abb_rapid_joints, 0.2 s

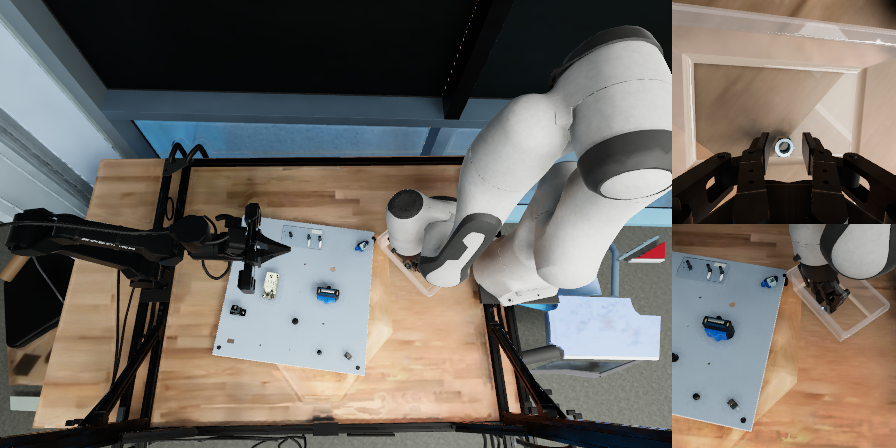R joints -14 3 7 -173 7 165 79, 238 -25 34, -20 6 -98, -66 73 18, 30. Camera 451 300 1072, -1 -39 -92, -100 0 1
MoveAbsJ [-13.6,3.4,7.4,-173.2,7.3,164.7,79.2], vmax, fine, tool0;
g_MoveTo 30.2;

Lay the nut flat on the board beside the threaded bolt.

MoveAbsJ [-13.4,5.6,7.0,-172.8,6.7,166.6,79.6], vmax, fine, tool0;
g_MoveTo 27.2;
